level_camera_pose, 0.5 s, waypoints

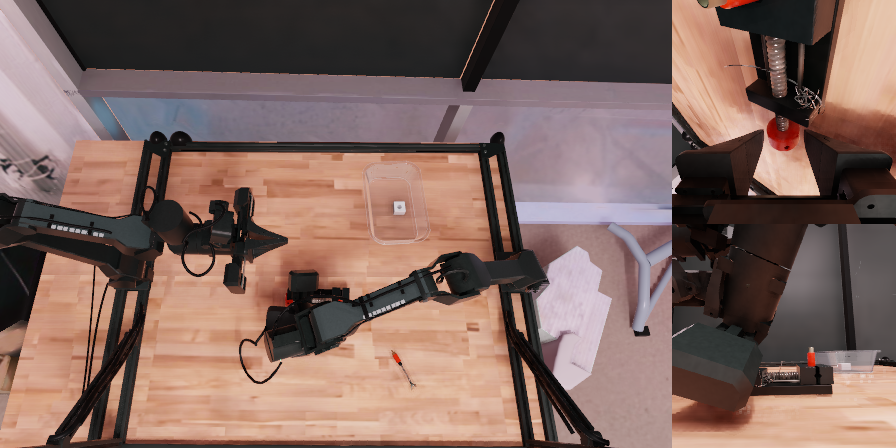R -55 1011 242, -37 76 53, -5 55 -83, 39. Camera 1037, 4 92 40, 100 -4 0
R486753310463576553495555417039

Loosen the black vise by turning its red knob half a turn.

R486753311464576554495556417012
